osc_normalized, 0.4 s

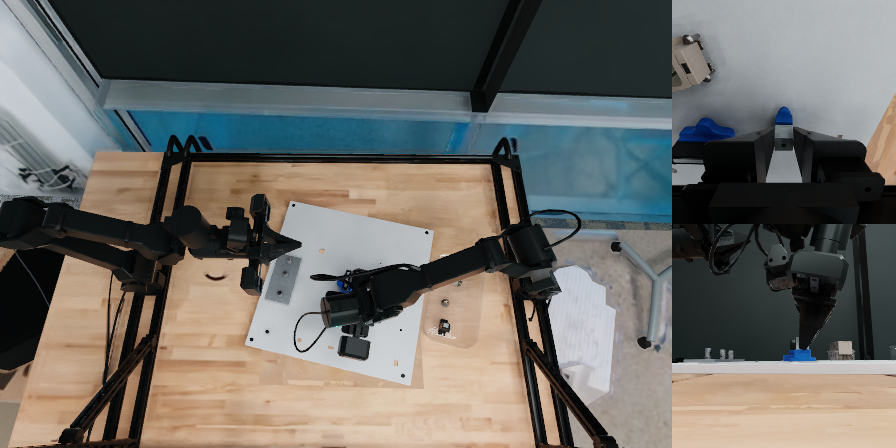R 431 96 58, 26 -4 -97, 15 99 0, 16. Camera 456 307 1022, 1 -42 -91, -100 -2 0

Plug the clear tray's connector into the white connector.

[0.000, 0.000, 0.000, 0.000, 0.000, 0.000, -0.08]
